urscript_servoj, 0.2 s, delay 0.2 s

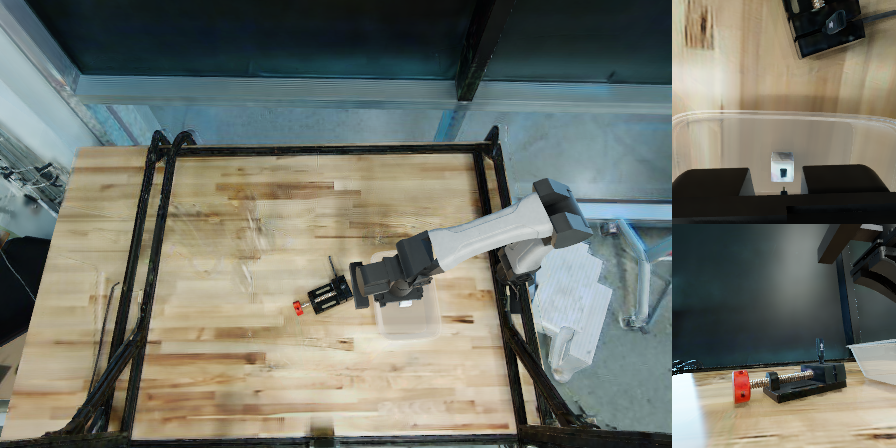R joints 13 96 73 -62 1 6, 263 64 91, 7 0 -100, 13 -99 1, 5. Camera 431 307 1043, 0 -40 -92, -100 1 0
servoj([0.2292, 1.6812, 1.2672, -1.0873, 0.0132, 0.0996])
rq_move(237)

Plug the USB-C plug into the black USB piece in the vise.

servoj([0.1516, 1.9215, 1.7038, -1.2326, -0.0042, -0.0623])
rq_move(255)
